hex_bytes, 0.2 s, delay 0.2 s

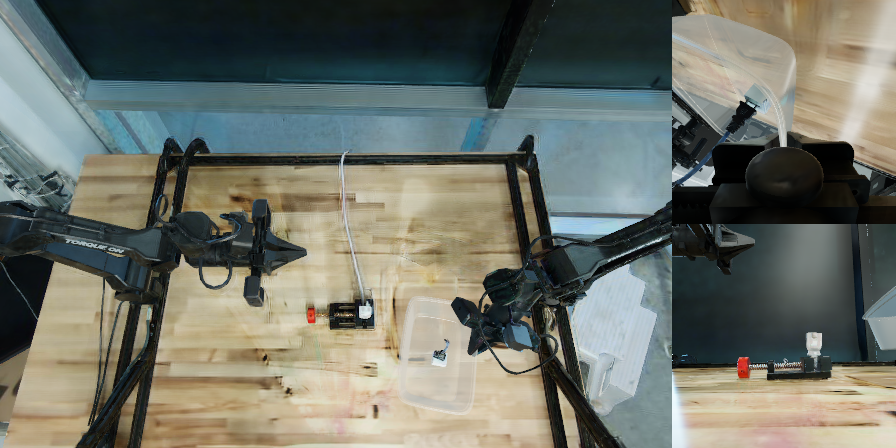R 259 936 161, -48 66 -57, 86 48 -17, 5. Camera 1038, -1 91 43, 100 2 0

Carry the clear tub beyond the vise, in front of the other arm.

78772591086588F885FFF
